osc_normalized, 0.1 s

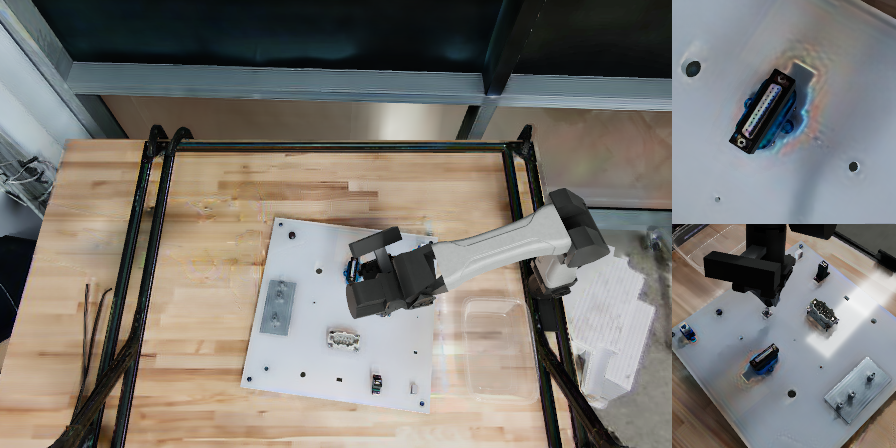R 370 62 109, 23 -38 -89, -91 -42 -6, 13. Camera 460 315 1040, 0 -41 -91, -100 -1 0

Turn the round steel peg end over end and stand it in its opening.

[0.065, -0.030, 0.000, -0.100, -0.031, 0.037, 1.00]
